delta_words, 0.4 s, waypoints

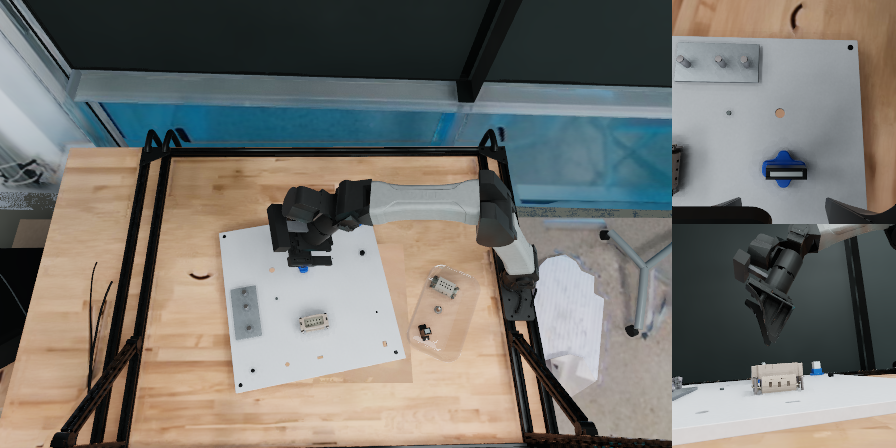R -35 952 356, -50 87 -7, -20 -4 98, 74. Camera 1072, 2 92 40, 100 -2 0

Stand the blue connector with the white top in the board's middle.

R right 2 down 8 away 4 tipnear 1 cw 1 tipright 2
